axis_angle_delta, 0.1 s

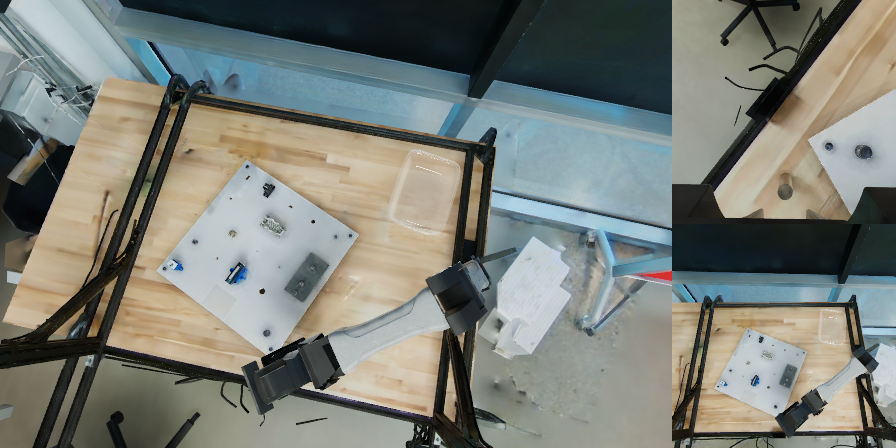R 376 285 84, 35 27 -90, 60 -80 -1, 37. Camera 313 166 945, 5 -24 -97, -98 -21 0

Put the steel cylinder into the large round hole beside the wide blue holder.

position: 0.1 0.0 -0.5; rotation: -0.79 0.06 0.61 0.7
